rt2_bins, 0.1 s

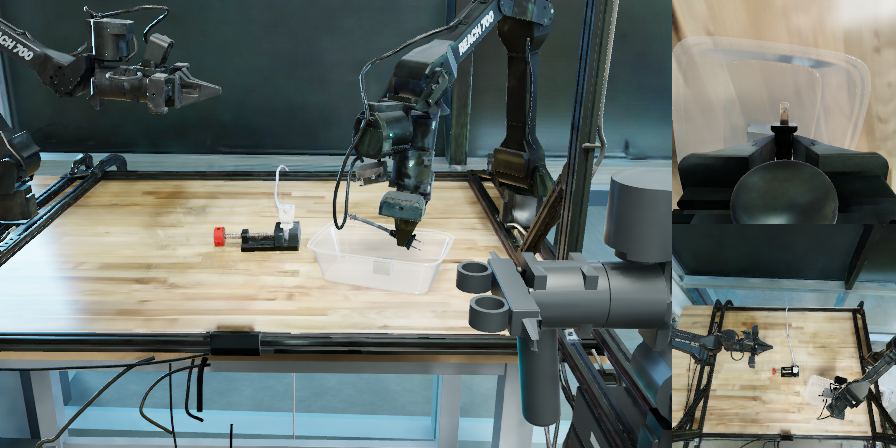R 226 196 75, 9 -2 -100, 20 98 0, 13. Camera 309 1209 463, 2 -94 -34, -100 -2 0

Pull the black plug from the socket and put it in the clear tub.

0 128 128 122 129 137 127 255
